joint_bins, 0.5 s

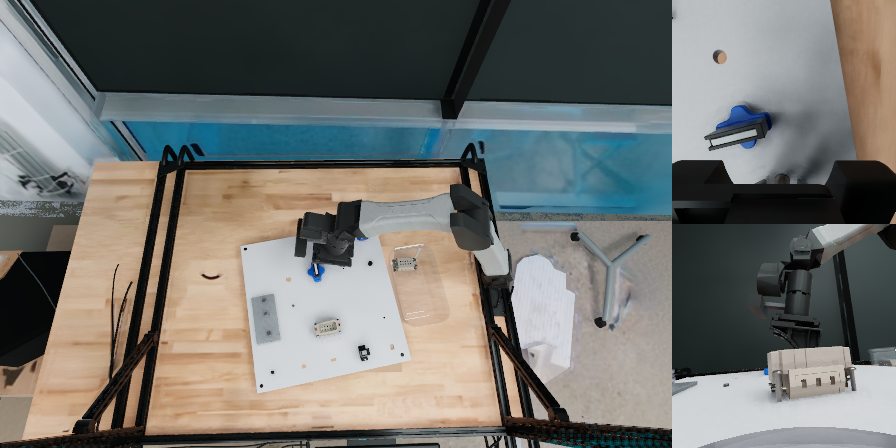R joints -7 122 97 -55 -1 -4, 405 -53 43, 19 -2 -98, -6 -100 0, 37. Camera 451 302 1063, -2 -41 -91, -100 1 2

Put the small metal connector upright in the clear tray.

128 127 128 127 127 128 20
